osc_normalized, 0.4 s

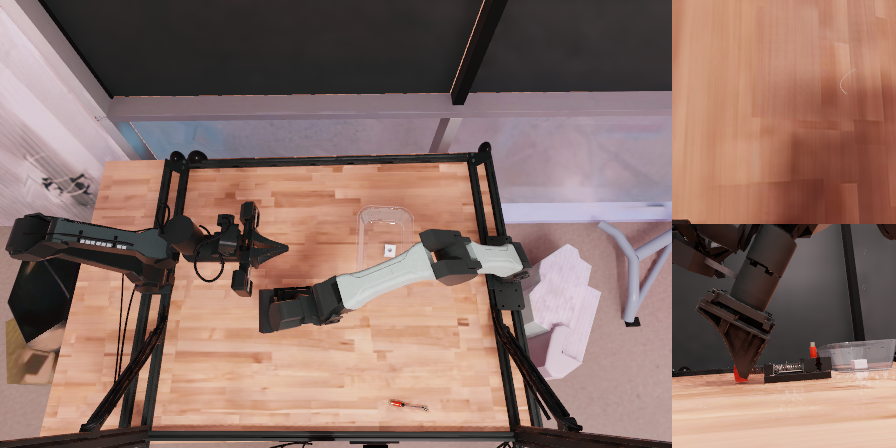R 533 70 26, 51 -30 -81, 0 -94 35, 29. Camera 441 312 1067, 0 -40 -92, -100 1 0

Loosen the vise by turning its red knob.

[-0.005, -0.014, 0.015, 0.436, 0.011, -0.009, 0.54]
